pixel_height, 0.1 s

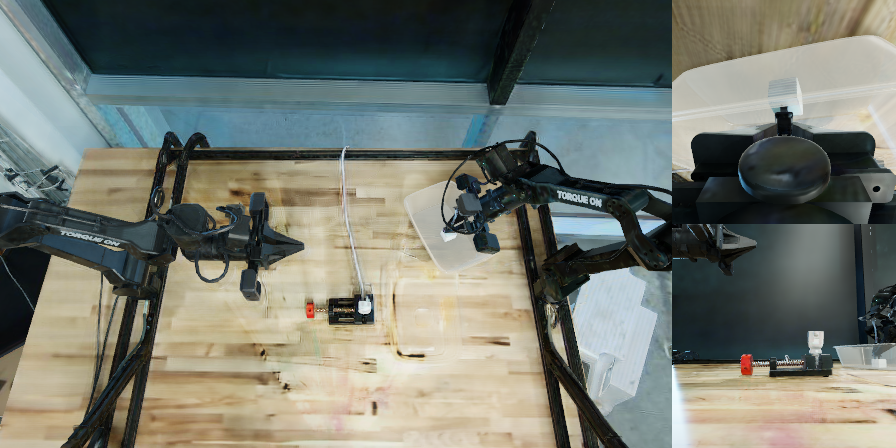R 256 952 445, -62 78 -8, 14 1 -99, 12. Camera 999, -1 90 43, 100 2 0

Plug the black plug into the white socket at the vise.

R452227047500500500488
